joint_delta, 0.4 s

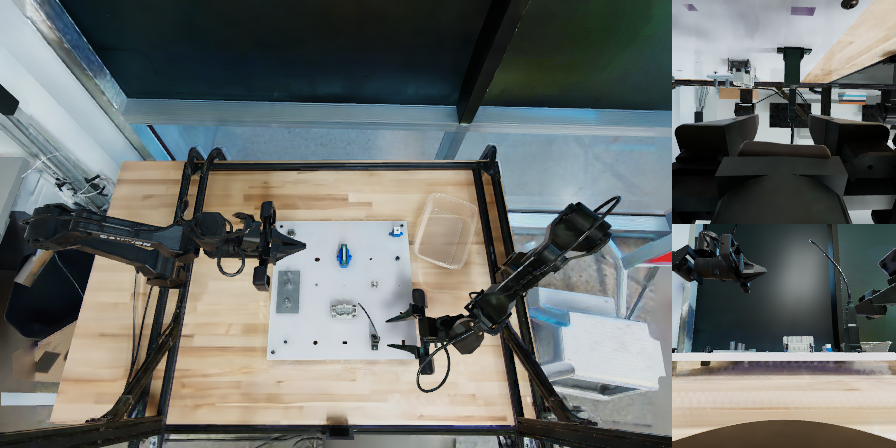R joints 41 89 23 41 39 14, 338 152 109, 94 0 -35, -1 100 -2, 50. Camera 464 279 1022, 0 -41 -91, -100 1 -1

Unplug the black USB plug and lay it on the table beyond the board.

R506513503501504507499
